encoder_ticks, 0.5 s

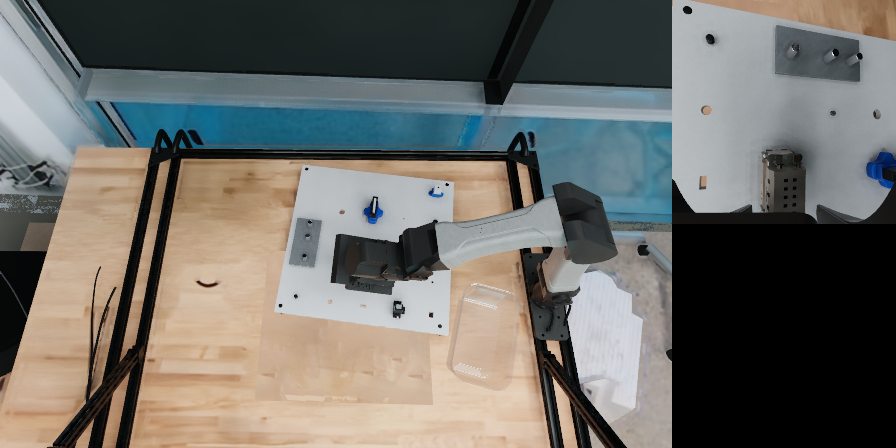R joints 3 104 75 -38 18 1, 382 -31 86, 40 -29 -87, -9 -96 28, 56. Camera 458 308 1039, 1 -42 -91, -100 -2 0
2084,3227,2904,1615,2255,2063,56

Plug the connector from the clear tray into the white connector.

2112,3133,2935,1496,2270,2095,56
